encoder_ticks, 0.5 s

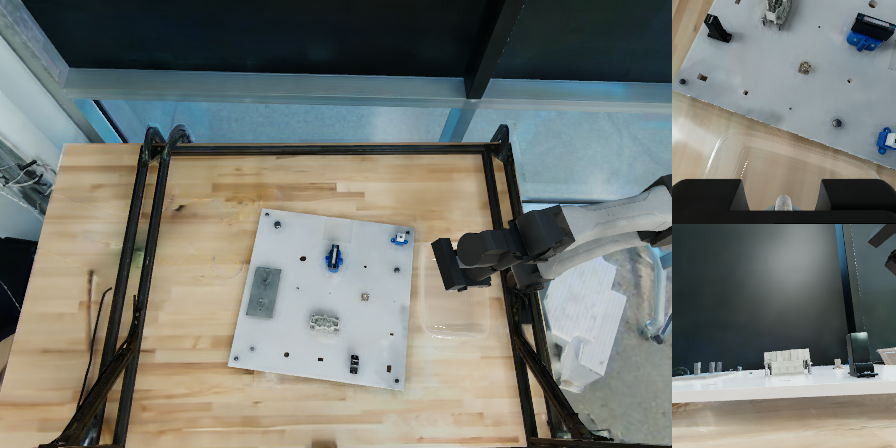R joints 11 52 48 -56 -1 -1, 186 38 136, 49 11 -86, 21 -98 0, 13. Camera 454 310 1070, -2 -40 -92, -100 0 2
2174,2639,2595,1409,2041,2039,13

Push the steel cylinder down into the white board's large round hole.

2171,2634,2602,1408,2037,2037,0
